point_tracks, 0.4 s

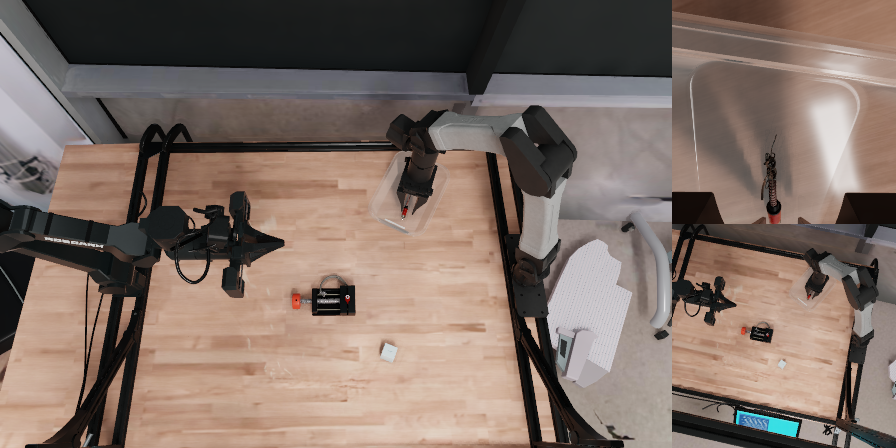R 179 -37 1149, -3 52 85, 94 30 -15, 24. Camera 1068, 0 -40 -92
0: (417.1, 179.6, 1.046)
1: (399.6, 206.3, 1.152)
2: (416.9, 211.5, 1.145)

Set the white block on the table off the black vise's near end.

0: (418.6, 189.2, 0.940)
1: (394.4, 211.8, 1.052)
2: (425.5, 212.5, 1.052)
